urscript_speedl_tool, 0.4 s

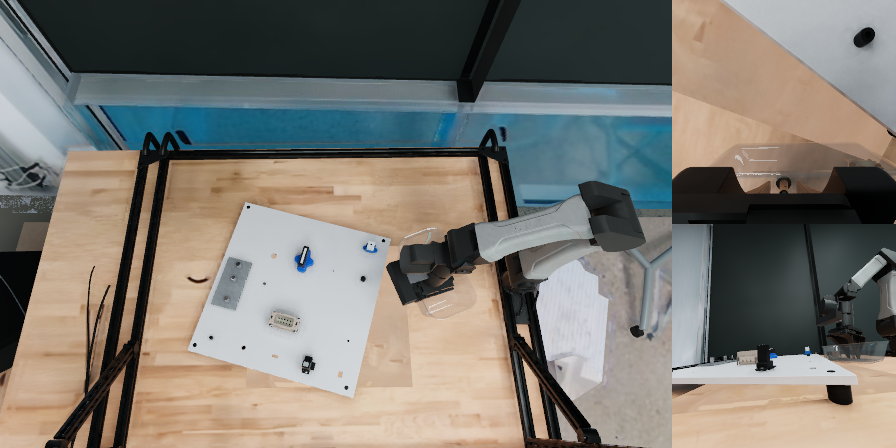R 243 1036 299, -20 98 -7, -35 0 94, 31. Camera 1057, 1 92 40, 100 -1 0

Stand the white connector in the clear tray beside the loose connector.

speedl(in_tool([0.000, 0.000, 0.000, 0.00, 0.00, 0.00]), a=5)
rq_move(168)
